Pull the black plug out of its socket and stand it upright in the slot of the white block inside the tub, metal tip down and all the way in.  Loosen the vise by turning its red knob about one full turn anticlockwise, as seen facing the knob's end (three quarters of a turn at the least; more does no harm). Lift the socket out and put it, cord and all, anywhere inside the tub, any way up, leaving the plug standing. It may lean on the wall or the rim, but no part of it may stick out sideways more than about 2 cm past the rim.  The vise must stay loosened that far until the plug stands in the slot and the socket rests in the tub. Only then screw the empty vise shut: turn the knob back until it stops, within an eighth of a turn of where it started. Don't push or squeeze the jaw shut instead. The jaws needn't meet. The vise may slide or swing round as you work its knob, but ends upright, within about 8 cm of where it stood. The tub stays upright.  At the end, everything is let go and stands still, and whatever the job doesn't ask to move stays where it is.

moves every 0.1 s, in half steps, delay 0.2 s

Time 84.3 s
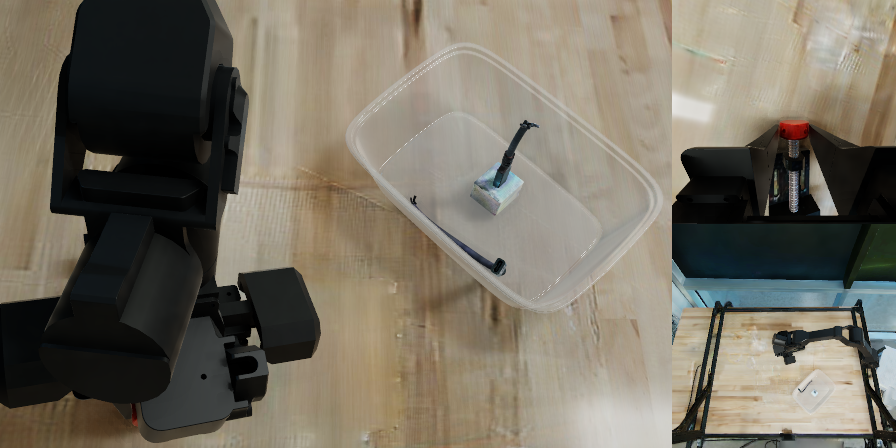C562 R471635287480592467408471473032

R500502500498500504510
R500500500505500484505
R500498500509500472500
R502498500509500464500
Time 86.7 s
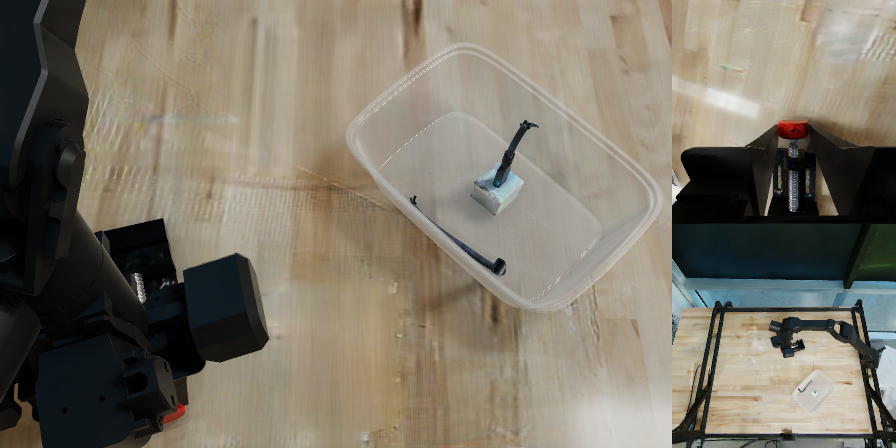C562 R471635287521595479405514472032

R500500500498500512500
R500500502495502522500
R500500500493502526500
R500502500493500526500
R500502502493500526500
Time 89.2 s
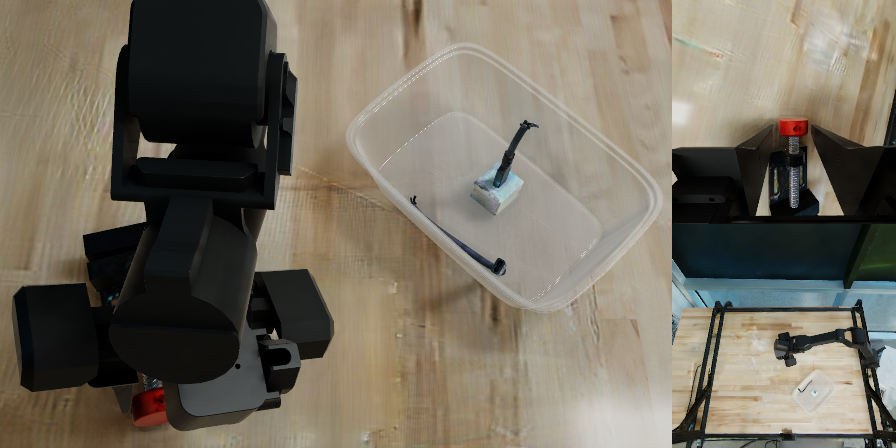C562 R471634288471589464412461474047

R511386516
R506426510
R502474504
hold
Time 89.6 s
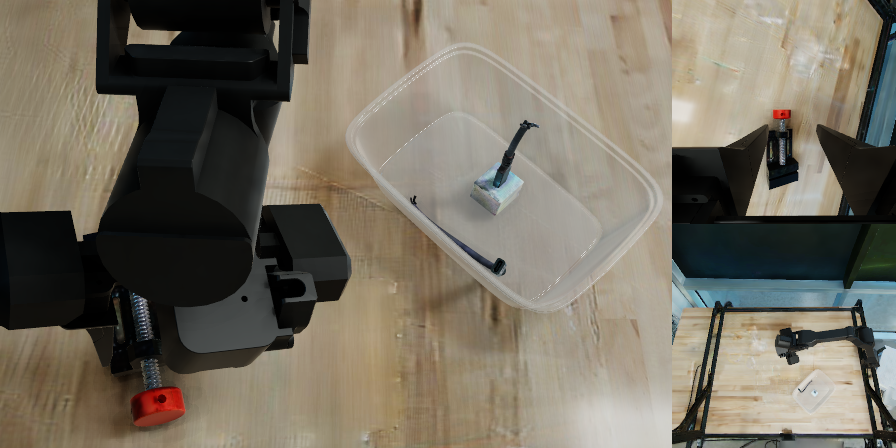C562 R473615291472589464412461473057

hold
hold
hold
hold
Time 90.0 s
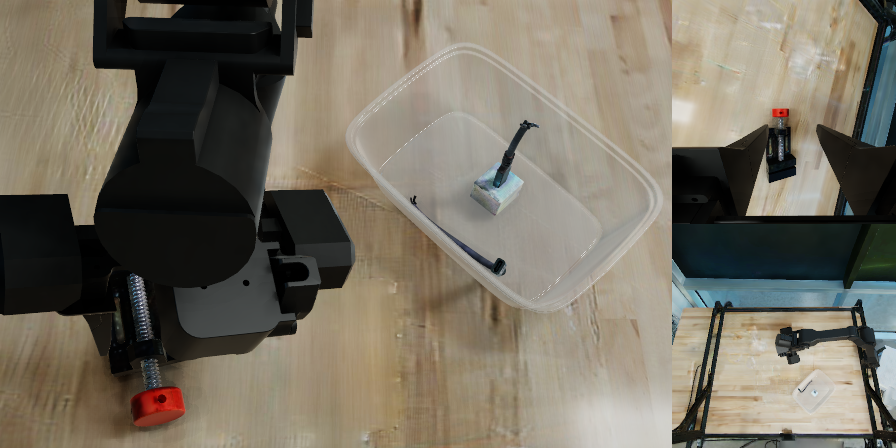C562 R474614291472589464412461473057

hold
hold
hold
hold
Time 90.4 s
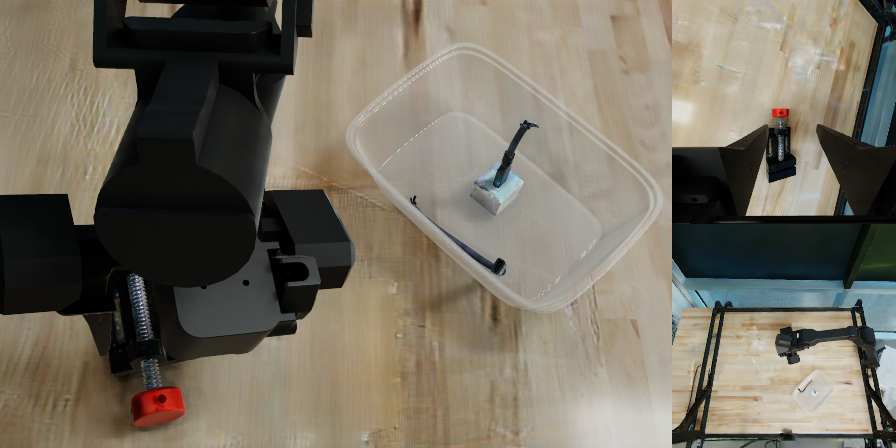C562 R474614291472589464412461473057

hold
hold
hold
hold
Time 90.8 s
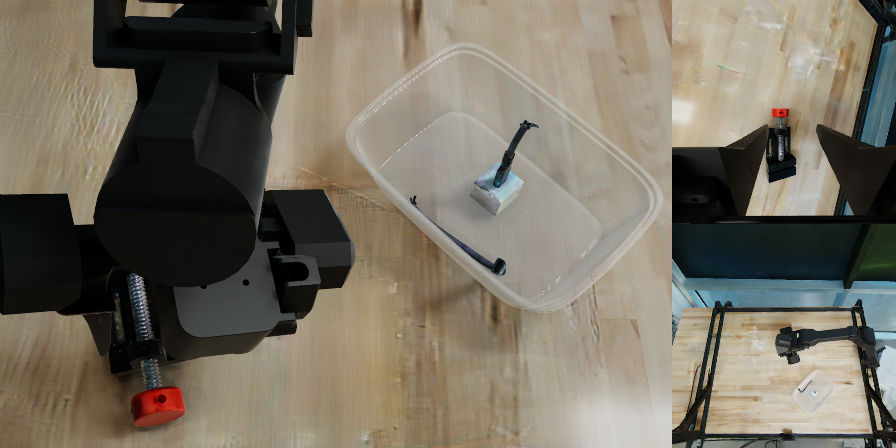C562 R474614291472589464412461473057

hold
hold
hold
hold
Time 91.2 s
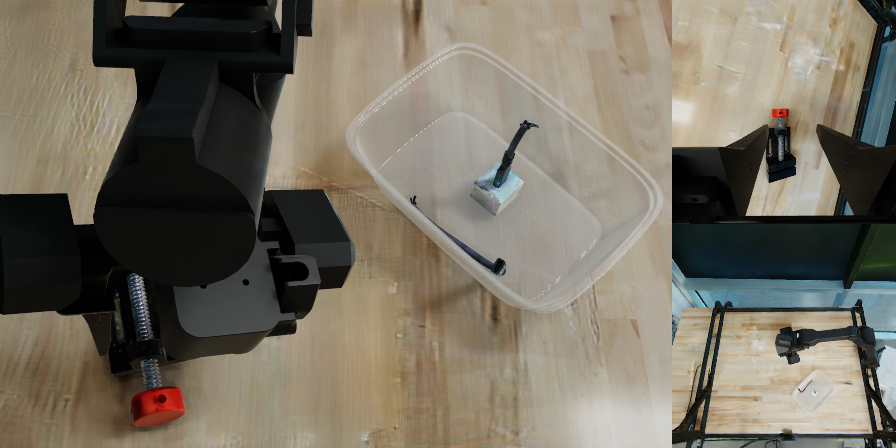C562 R474614291472589464412461473057

done
